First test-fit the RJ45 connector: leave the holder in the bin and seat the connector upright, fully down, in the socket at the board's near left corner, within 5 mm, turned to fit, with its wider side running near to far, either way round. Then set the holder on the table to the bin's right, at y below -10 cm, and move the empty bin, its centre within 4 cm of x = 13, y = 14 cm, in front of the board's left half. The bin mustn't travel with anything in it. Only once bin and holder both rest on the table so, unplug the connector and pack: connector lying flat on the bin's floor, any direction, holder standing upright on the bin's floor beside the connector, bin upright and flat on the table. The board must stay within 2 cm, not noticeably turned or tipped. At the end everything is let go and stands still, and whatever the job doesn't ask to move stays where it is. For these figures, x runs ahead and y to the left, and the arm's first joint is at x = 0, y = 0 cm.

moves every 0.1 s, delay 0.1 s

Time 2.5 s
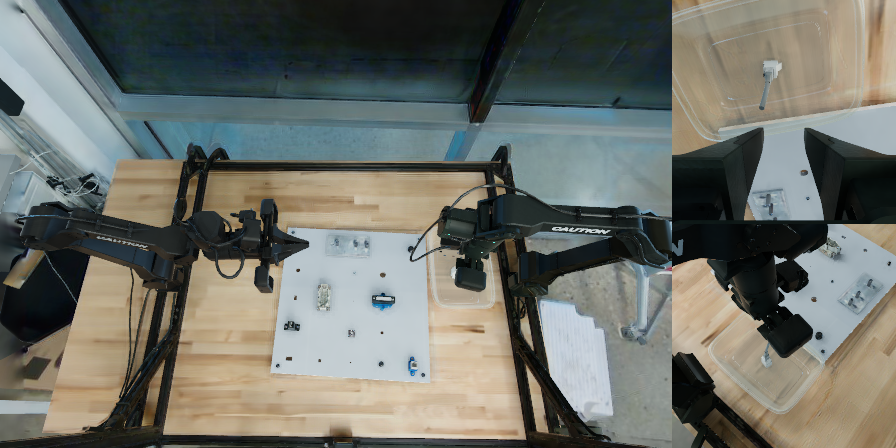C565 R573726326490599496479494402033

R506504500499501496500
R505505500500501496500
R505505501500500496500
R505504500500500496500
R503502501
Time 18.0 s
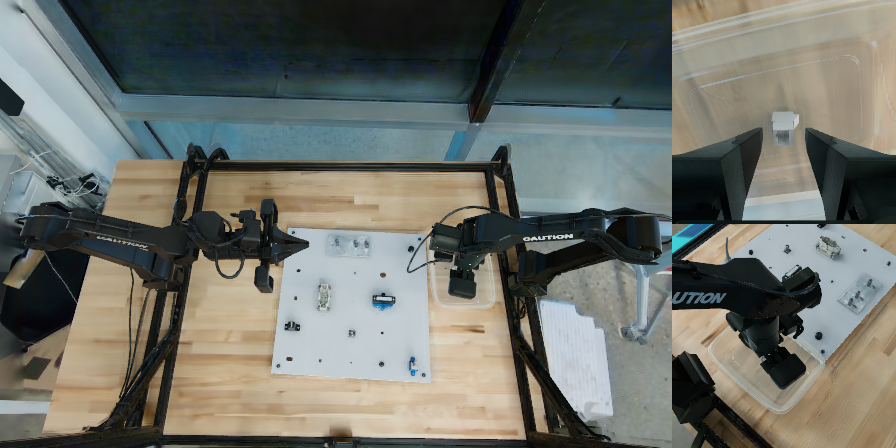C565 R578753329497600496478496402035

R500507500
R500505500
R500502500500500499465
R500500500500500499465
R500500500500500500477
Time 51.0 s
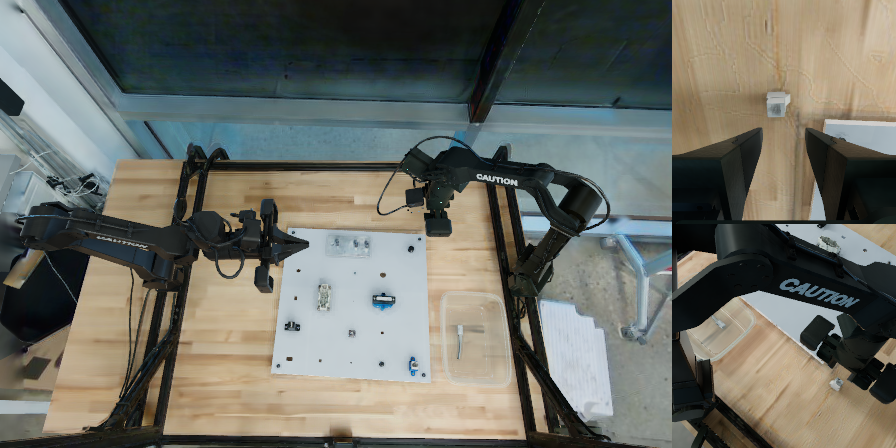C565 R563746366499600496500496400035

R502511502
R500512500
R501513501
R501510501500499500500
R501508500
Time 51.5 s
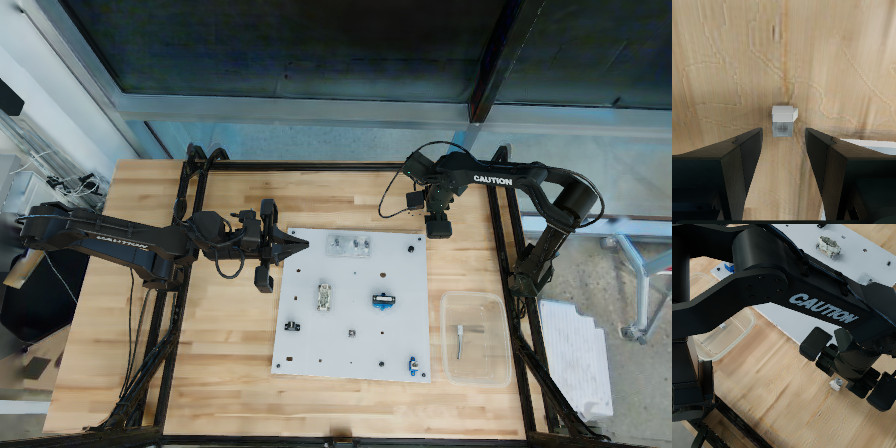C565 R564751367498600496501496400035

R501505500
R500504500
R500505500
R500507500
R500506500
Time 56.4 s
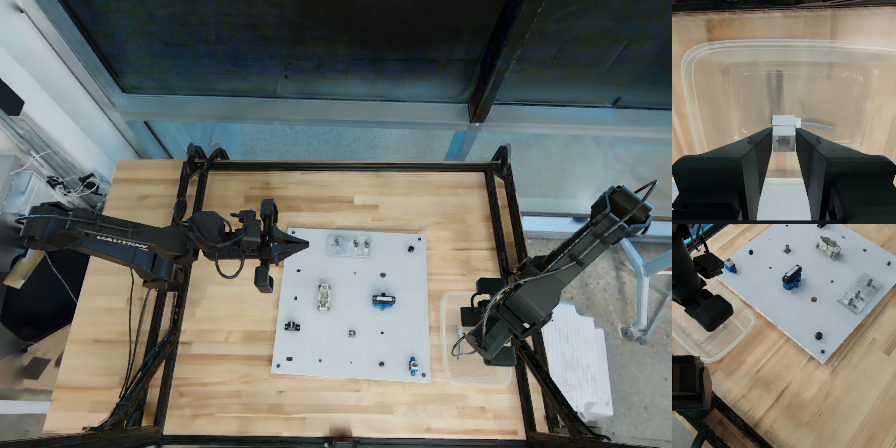C565 R585739289499600497496497400018

R501526496
R501515497
R500513499
R500513500
R500513500
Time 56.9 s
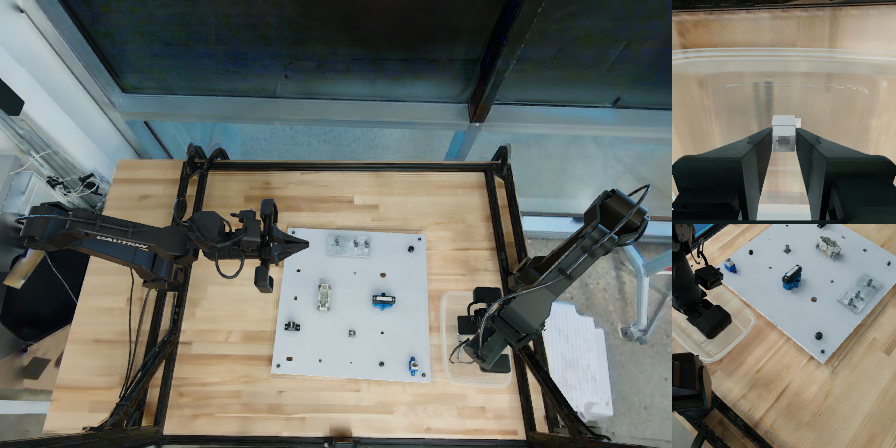C565 R586749287499600497496497400018

R500510499
R501508500
R500506500
R501506500
R500505499
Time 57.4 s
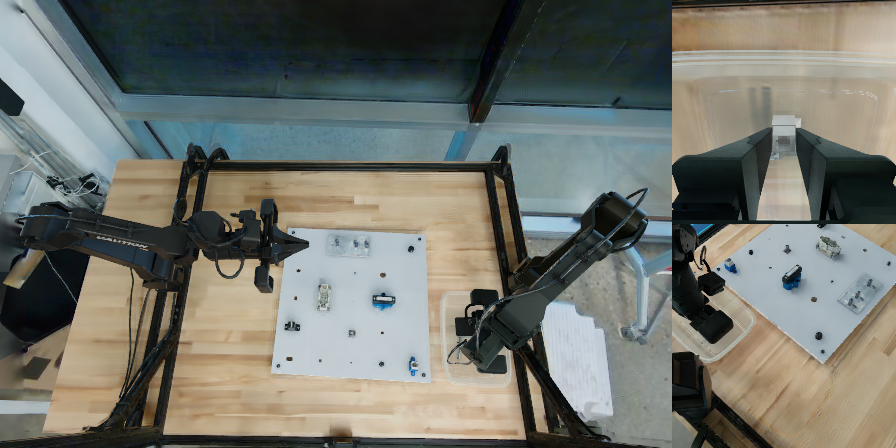C565 R586753287499600497496497400018

R500506500
R500506500
R500504500
hold
hold
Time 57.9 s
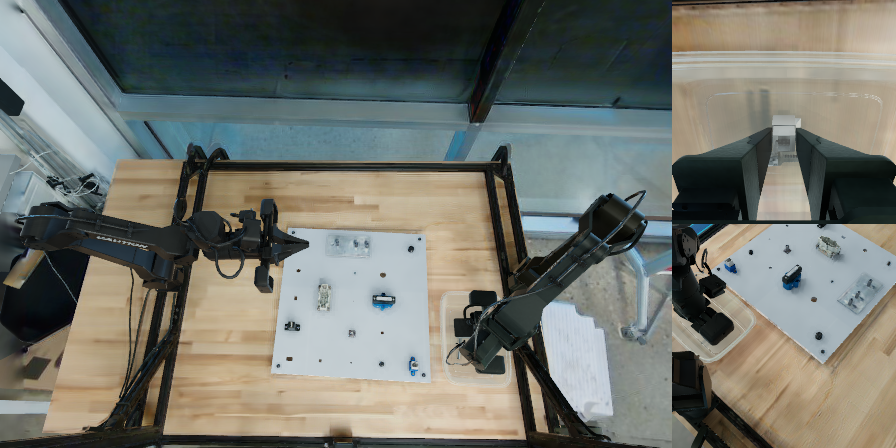C565 R586755287499600497496497400018

hold
R501501500500501500515
R501501500500501500515
R501500500500500500513
hold
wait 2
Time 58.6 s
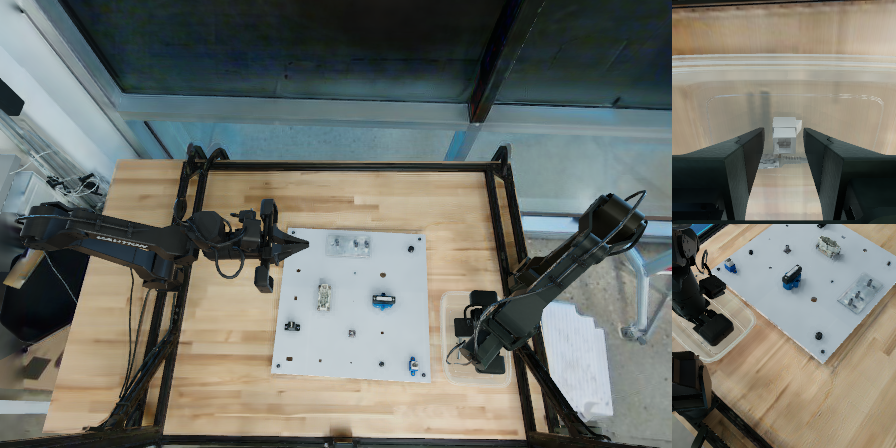C565 R586755287499600497495497400032

hold
R499489500
R499477500
R499464500
R499457500
R490457494500500500518
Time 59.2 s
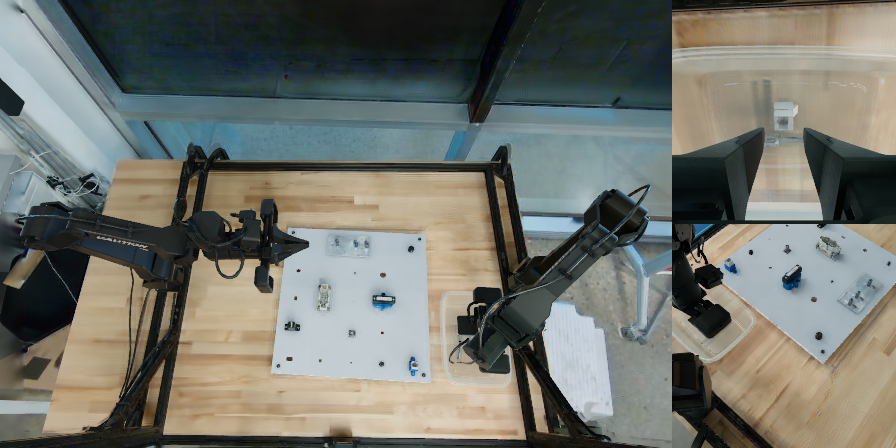C565 R585745287499600497495497400032

R481459488500500500518
R478471486500500500511
R481483488
R484491490
R487493492
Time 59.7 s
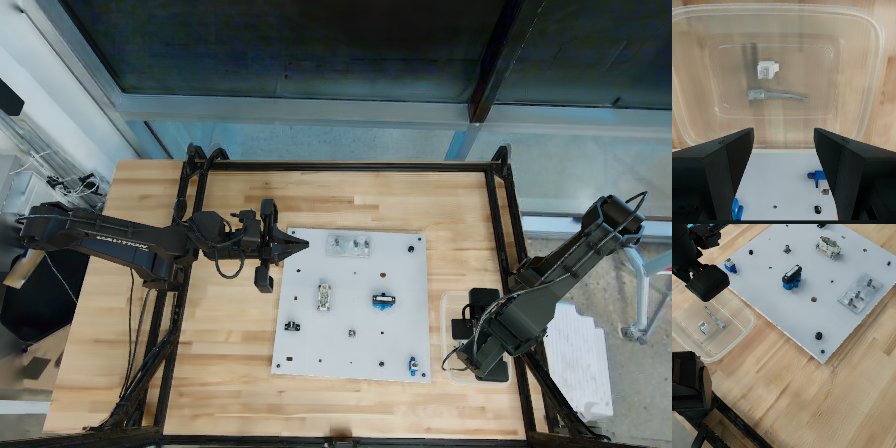C565 R577730281499600497495497400049

R490494494
R494496496
R495497497
R495497497
R495497497
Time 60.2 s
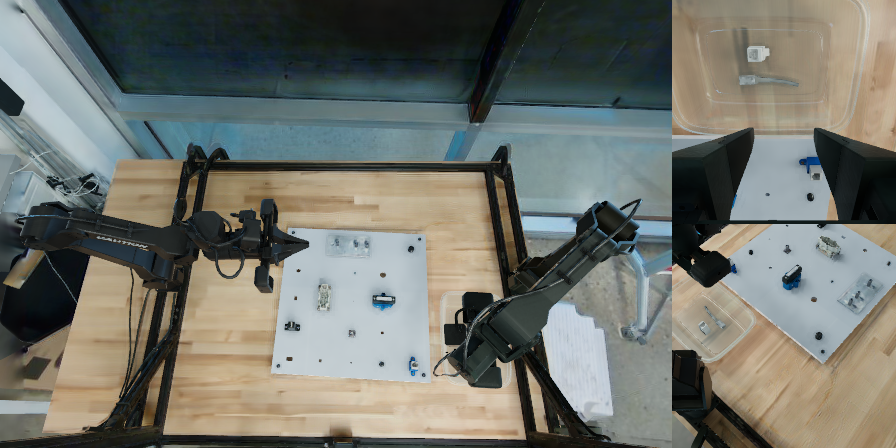C565 R572728279499600497495497400049

R495497497
R495498498
R495497498
R497498498
R499499499
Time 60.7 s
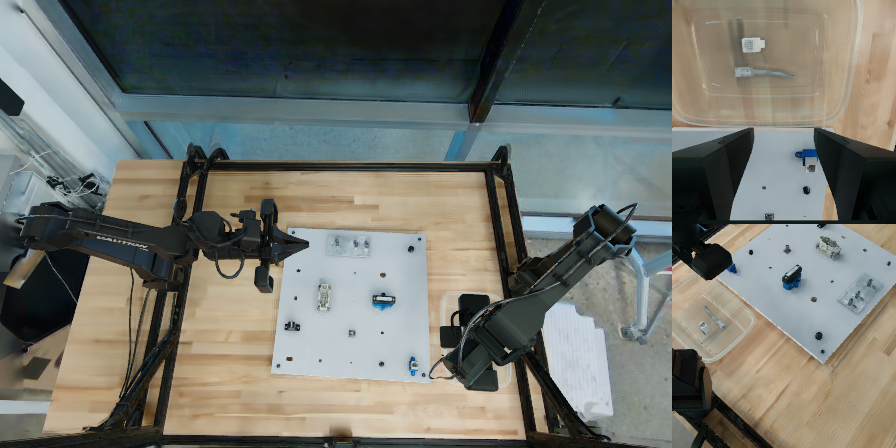C565 R570727277499600497495497400049

hold
hold
hold
hold
hold
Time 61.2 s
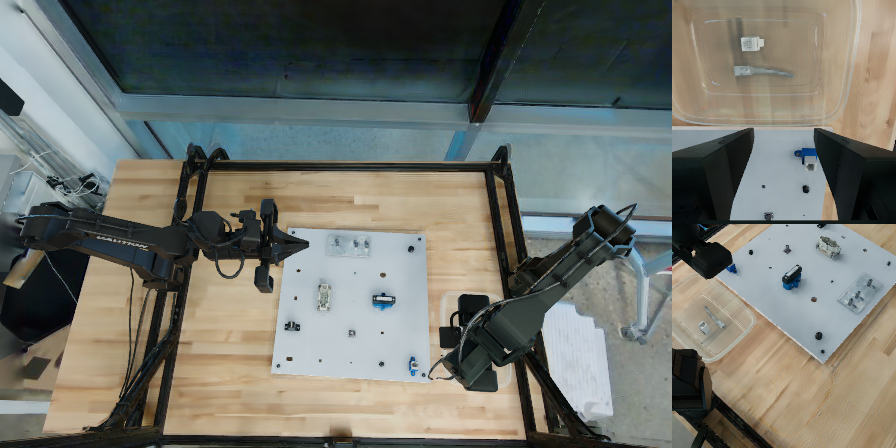C565 R570726277499600497495497400049

hold
hold
hold
hold
hold
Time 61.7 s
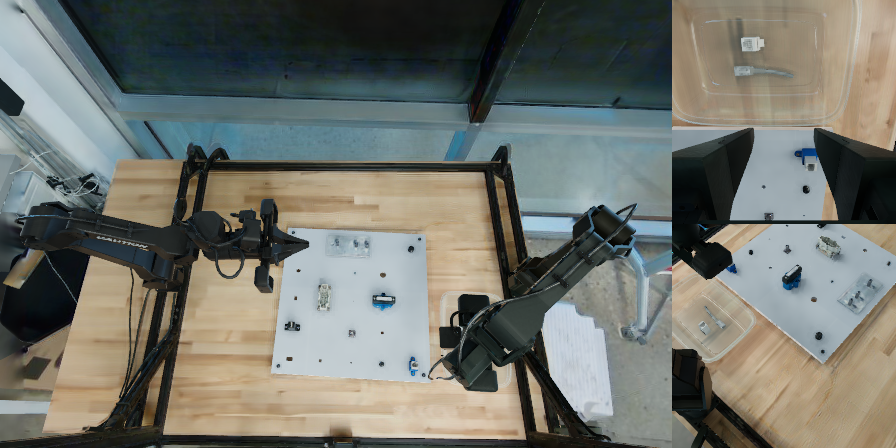C565 R570726277499600497495497400049

hold
hold
hold
hold
hold
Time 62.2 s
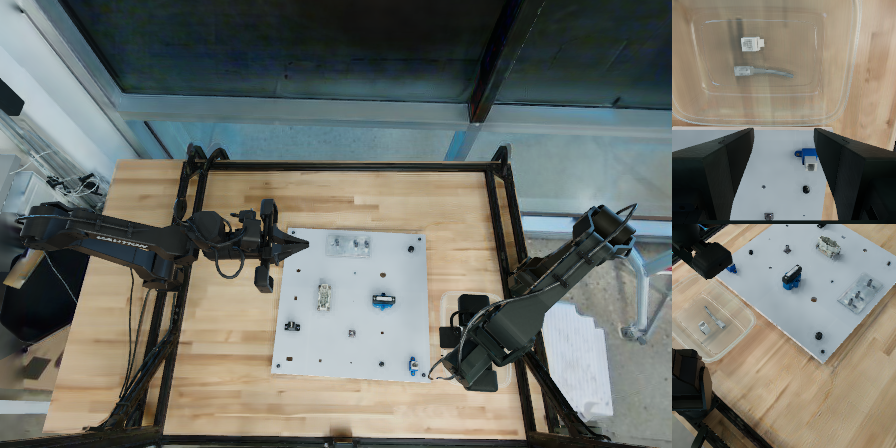C565 R570726277499600497495497400049

done
